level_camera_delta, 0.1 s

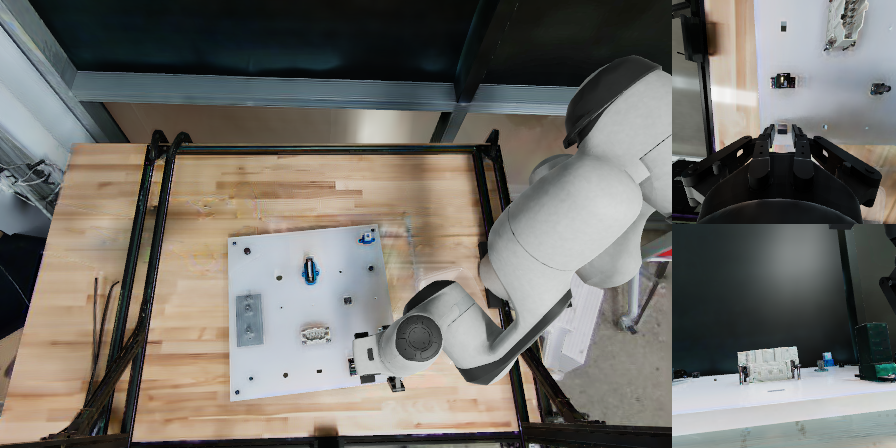R 150 981 104, 0 100 0, -12 0 99, 28. Camera 1041, 3 91 40, 100 -4 0

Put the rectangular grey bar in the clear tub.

R499502499500499500497
